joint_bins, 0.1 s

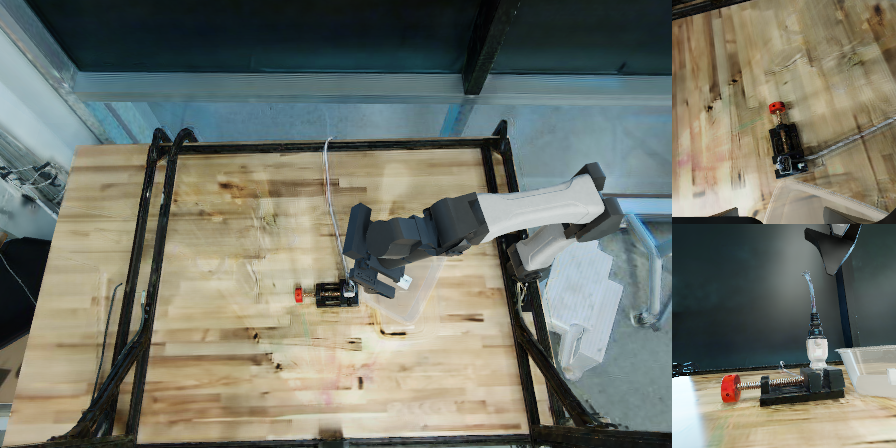R joints 10 91 91 -54 8 21, 373 56 206, 59 -5 -81, -21 -97 -10, 74. Camera 450 305 1041, -1 -39 -92, -100 2 0

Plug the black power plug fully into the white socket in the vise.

done
